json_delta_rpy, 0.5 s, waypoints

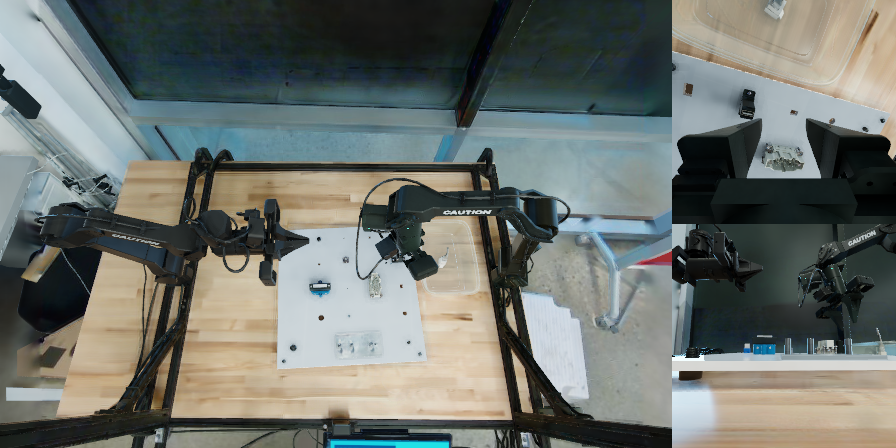R 284 -16 119, -15 21 -97, -35 90 25, 44. Camera 473 297 1017, 0 -42 -91, -100 -1 0

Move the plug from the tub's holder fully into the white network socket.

{"arm": {"position": {"x": -70.3, "y": -35.7, "z": -7.6}, "rotation": {"roll": -19.1, "pitch": 11.4, "yaw": -29.4}, "grip": 0.54}}
